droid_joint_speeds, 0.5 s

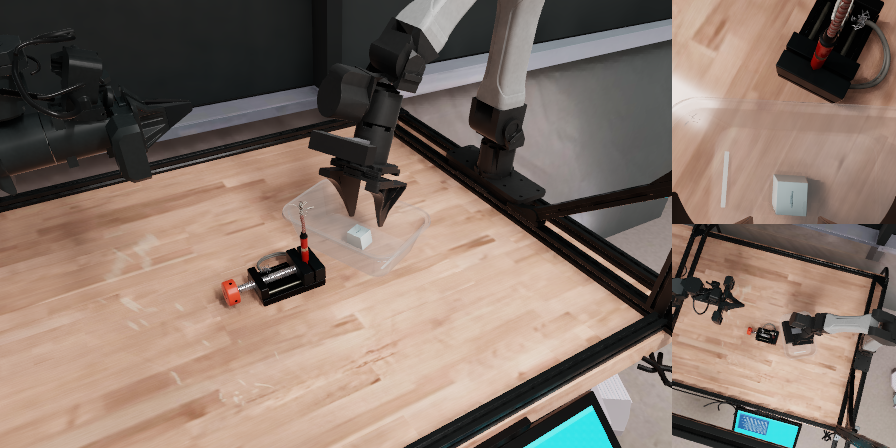R joints 1 89 47 -27 -11 -24, 287 22 50, 35 20 -91, 46 -89 -1, 50. Camera 676 622 545, -39 -71 -59, -88 48 0

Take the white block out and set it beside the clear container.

[0.02, 0.13, -0.05, 0.19, 0.03, 0.07, 0.32]
